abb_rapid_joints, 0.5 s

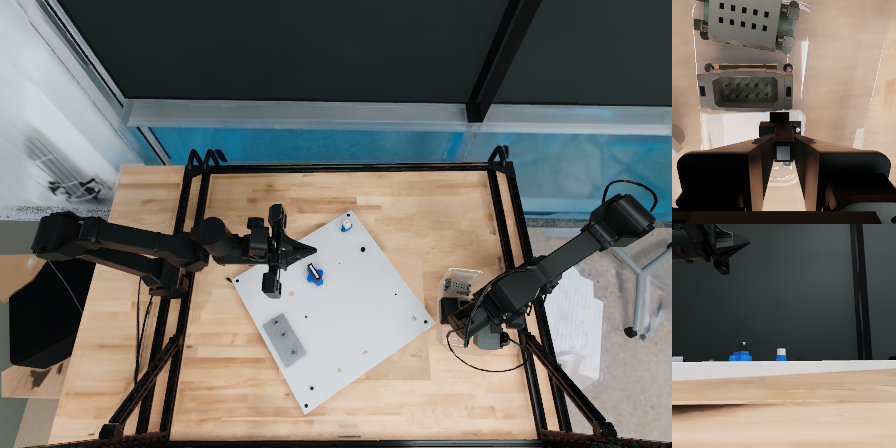R joints 31 75 39 -54 0 -56, 158 94 41, 0 -1 -100, -100 5 0, 13. Camera 478 300 1028, 2 -43 -90, -100 -1 -1
MoveAbsJ [31.3,75.3,38.7,-53.8,0.0,-55.7], vmax, fine, tool0;
g_MoveTo 13.2;

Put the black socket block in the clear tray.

MoveAbsJ [31.2,75.4,38.4,-53.3,0.1,-55.7], vmax, fine, tool0;
g_MoveTo 25.5;
